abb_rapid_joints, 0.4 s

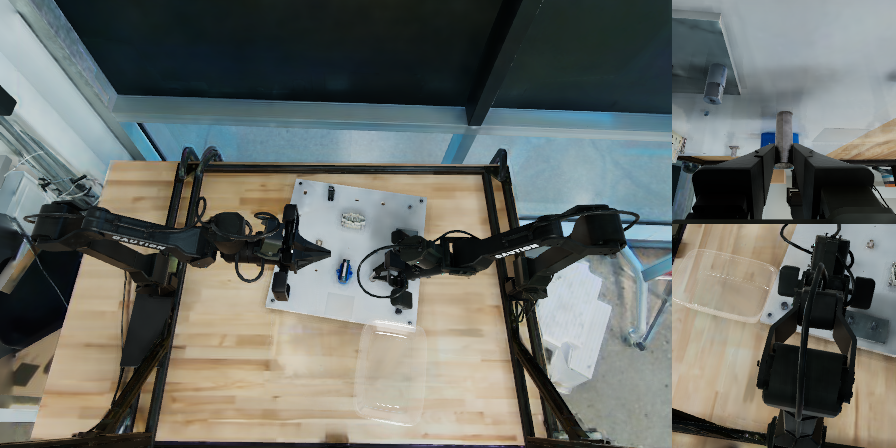R joints -3 86 31 13 0 0, 367 -22 68, 73 -5 -68, 6 100 0, 16. Camera 470 298 1046, 0 -42 -91, -100 -1 0
MoveAbsJ [-3.2,86.4,30.9,13.0,0.3,0.1], vmax, fine, tool0;
g_MoveTo 15.6;

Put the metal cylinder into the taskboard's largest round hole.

MoveAbsJ [-3.4,86.6,32.1,9.8,-0.2,0.3], vmax, fine, tool0;
g_MoveTo 0.0;
